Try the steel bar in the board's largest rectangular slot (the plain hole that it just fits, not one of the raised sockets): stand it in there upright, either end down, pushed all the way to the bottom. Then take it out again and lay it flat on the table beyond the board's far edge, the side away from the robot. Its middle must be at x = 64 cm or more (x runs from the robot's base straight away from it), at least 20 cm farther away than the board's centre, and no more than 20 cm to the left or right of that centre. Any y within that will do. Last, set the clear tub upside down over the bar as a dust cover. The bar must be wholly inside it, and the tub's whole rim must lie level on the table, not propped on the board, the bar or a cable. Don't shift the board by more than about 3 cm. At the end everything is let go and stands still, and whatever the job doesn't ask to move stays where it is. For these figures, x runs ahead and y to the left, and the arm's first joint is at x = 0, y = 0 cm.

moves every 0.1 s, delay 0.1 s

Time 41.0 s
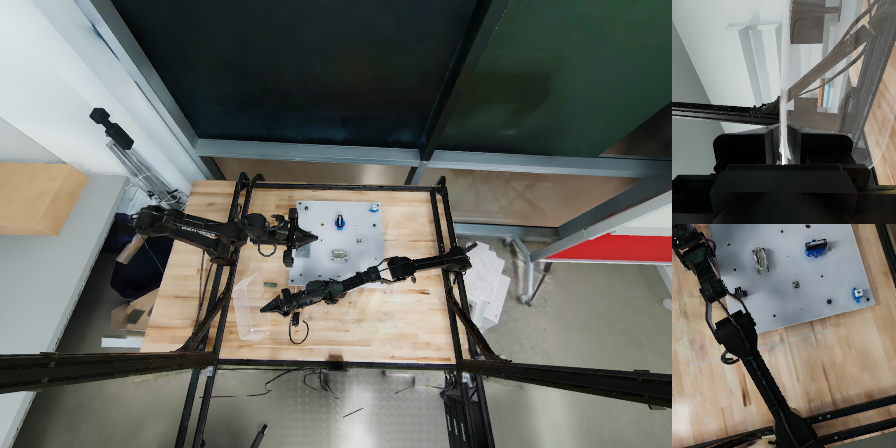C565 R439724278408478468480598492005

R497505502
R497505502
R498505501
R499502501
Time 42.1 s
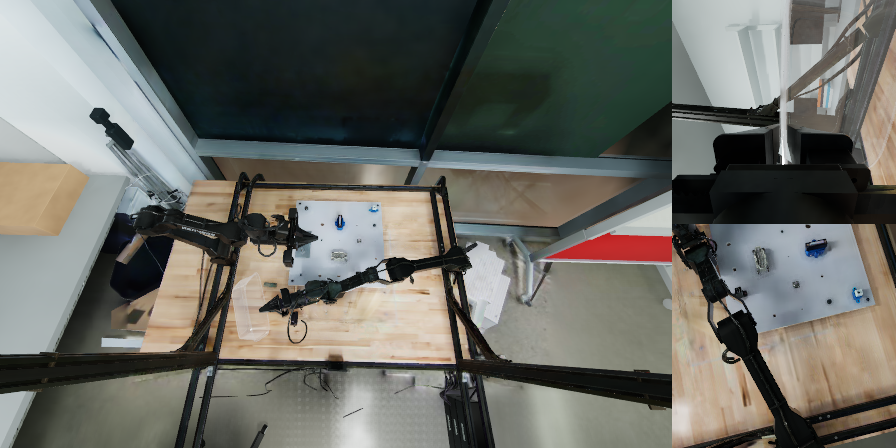C565 R438725278408478468479598492005

hold
hold
R503503501501500499514
R506503502501500498505
R508506503502500495508
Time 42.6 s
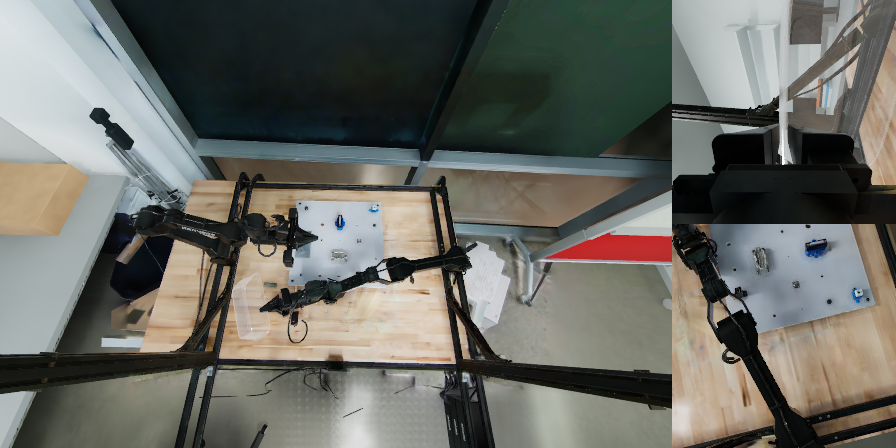C565 R439727278408480468482598492013

R509506503502500494500
R510506504503500492510
R509508504504500490508
R509509503505500487516
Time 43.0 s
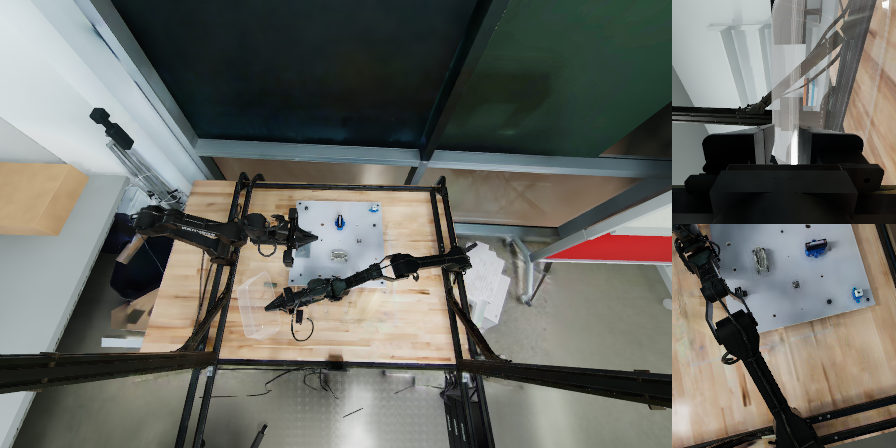C565 R443729280406492467493600496021

R509509503505500486512
R508510503505500486520
R506511503505500486514
R504509501506500486523
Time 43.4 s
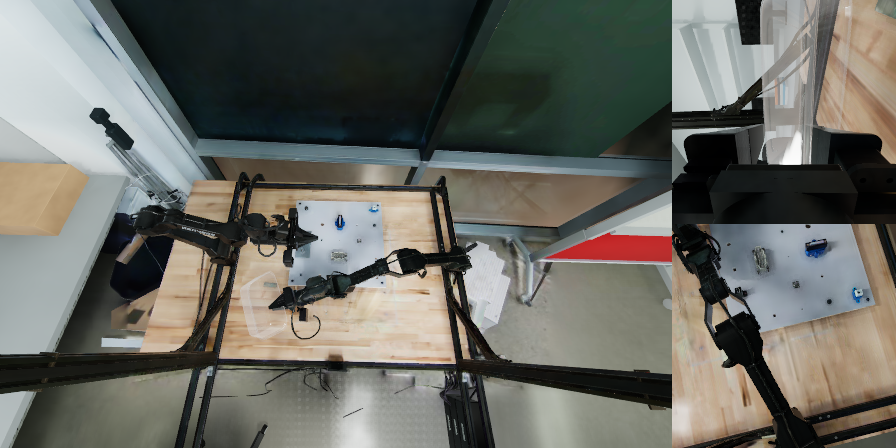C565 R446734281406512467512599502045

R502509501506500485516
R500509501506500484525
R499507500506500485517
R499510500505500487514
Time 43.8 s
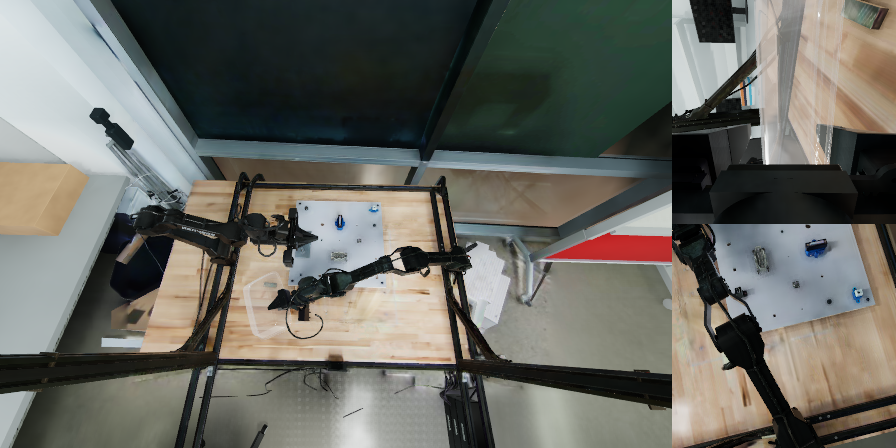C565 R447738281412535468534594510075

R499510500504501489505
R500510499503500492500
R498506500502500495500
R497505501501500497500
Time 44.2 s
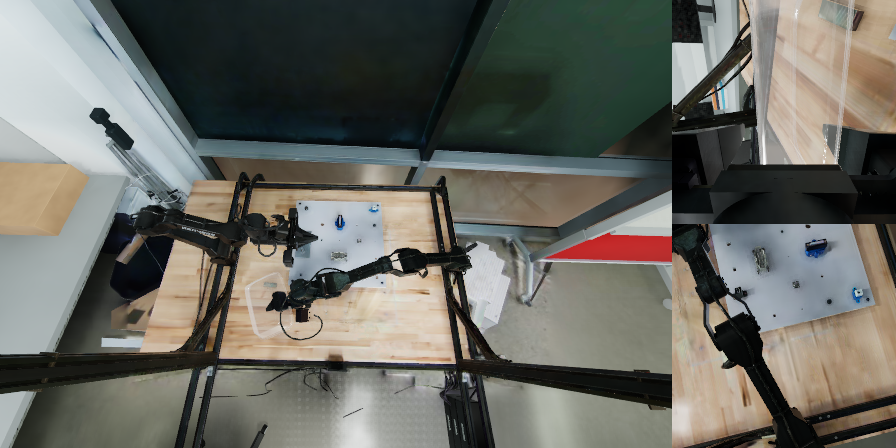C565 R447742281417547470545588514079

R497504501501500498500
R498504501
R497504500
R495503500
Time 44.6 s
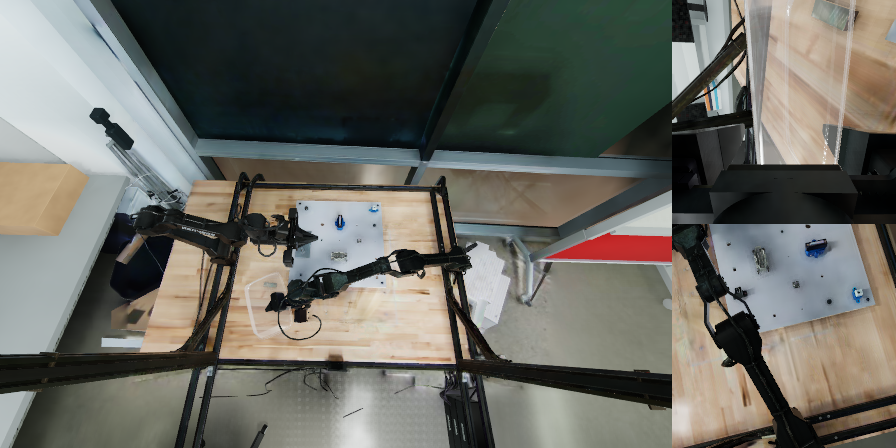C565 R446744281418549471547587514079

R496501499
hold
hold
hold
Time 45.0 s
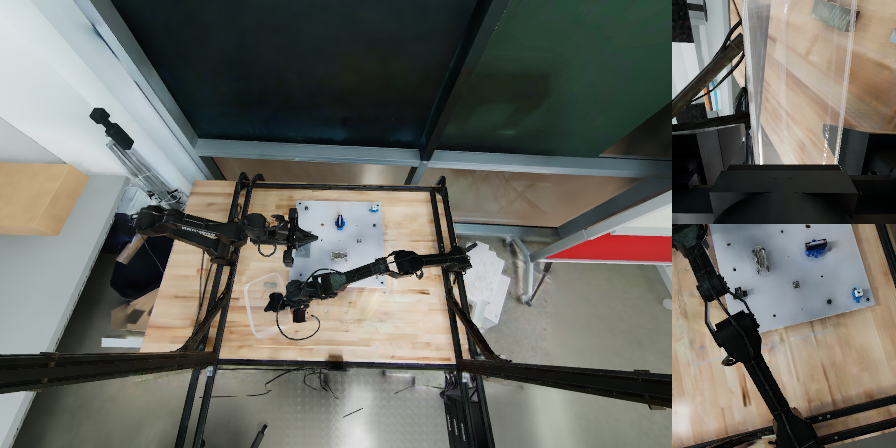C565 R445745281418549471547587514079

hold
R497498500500500502500
R495497499499500504500
R494498498498500506500
R494499498498500506500
R496500499499500503500
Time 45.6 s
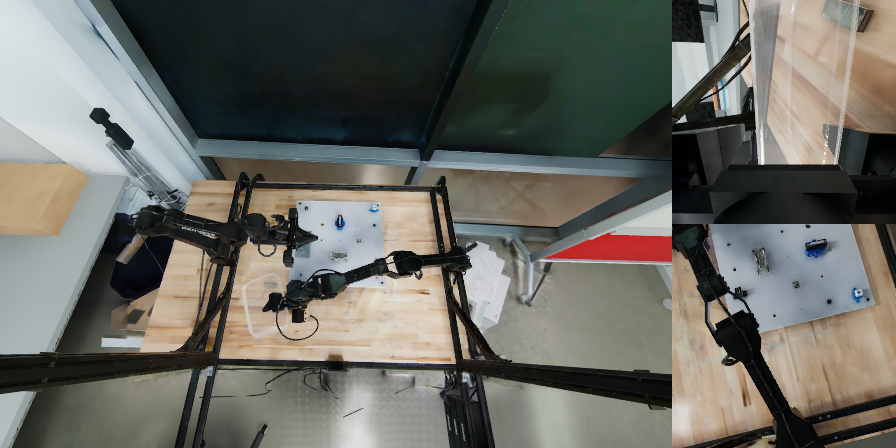C565 R443744281415542470540591513079

R498501499
R504504501501500496500
R510507502502500492500
R513508503503500490500
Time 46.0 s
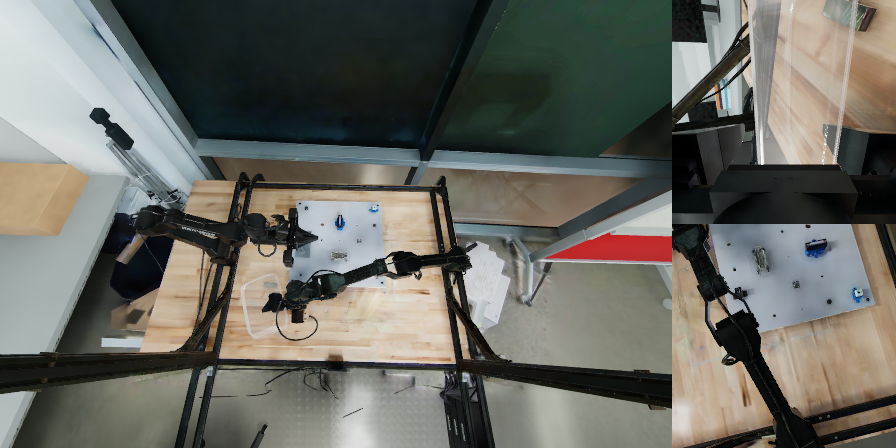C565 R444745281417547470544589514079

R512507503503500491500
R507504503502501495500
R506502502502500497500
R507502502502500497500
